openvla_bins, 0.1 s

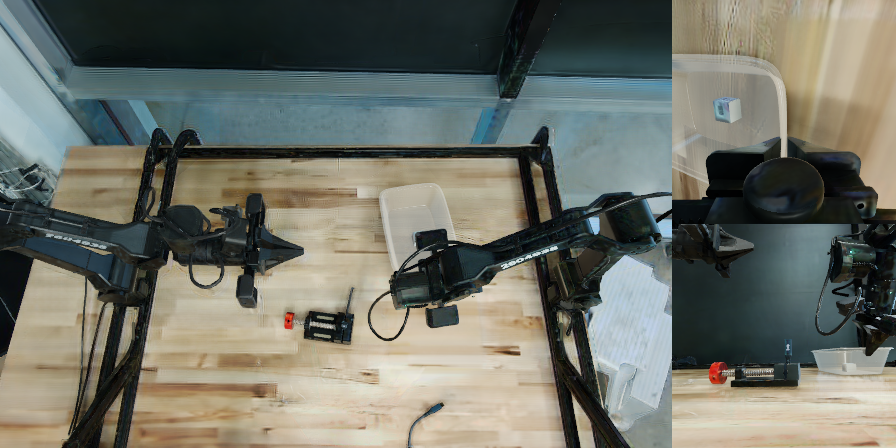R 194 106 1035, -5 1 100, 13 99 0, 6. Camera 1042, -2 -43 -90

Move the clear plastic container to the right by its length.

128 127 128 127 128 128 0
